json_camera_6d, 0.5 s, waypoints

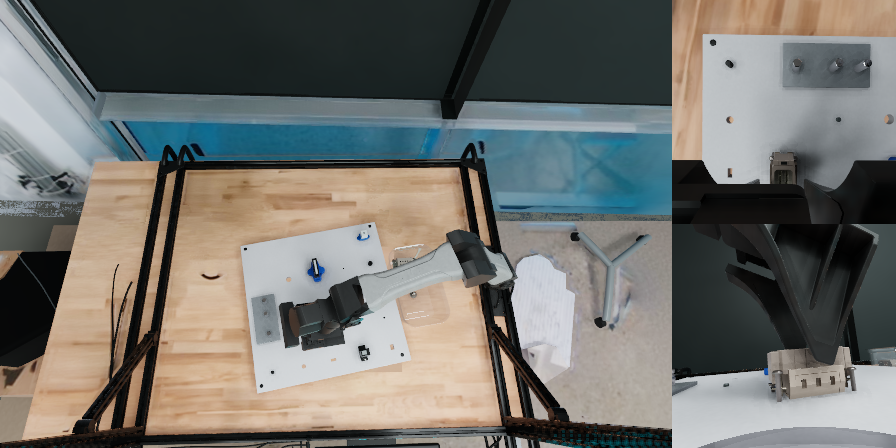R -18 254 979, -34 44 83, -21 -90 39, 53. Camera 1063, 2 -41 -91
{"arm": {"position": [-0.018, 0.254, 0.979], "rotation": [-0.916, 0.037, -0.399, -0.206, -0.898, 0.390], "gripper": 0.053}}

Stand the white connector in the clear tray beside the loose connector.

{"arm": {"position": [-0.020, 0.256, 0.985], "rotation": [-0.915, 0.029, -0.403, -0.202, -0.898, 0.392], "gripper": 0.053}}
